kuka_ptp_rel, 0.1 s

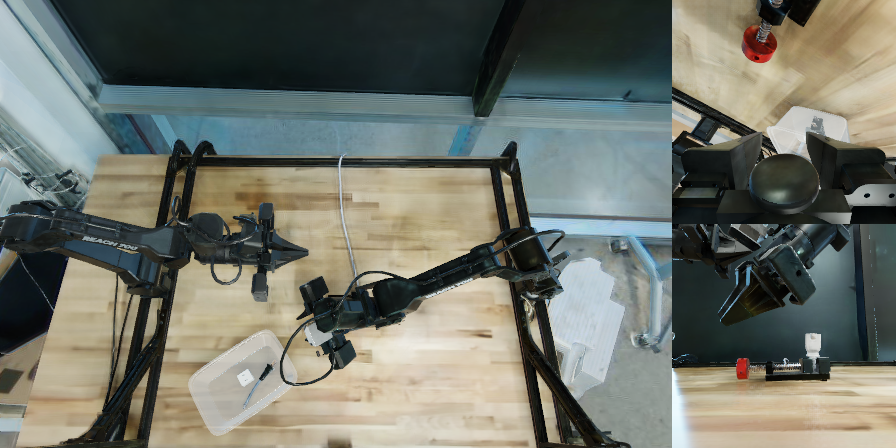R joints 15 120 85 -11 9 -22, 541 117 97, 70 3 -71, -41 84 -36, 45. Camera 478 305 1039, 0 -42 -91, -100 -1 0

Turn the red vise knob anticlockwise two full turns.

PTP_REL {A1 -1.25, A2 -0.31, A3 -1.34, A4 0.98, A5 -0.61, A6 -0.37}
GRIP(45.5)
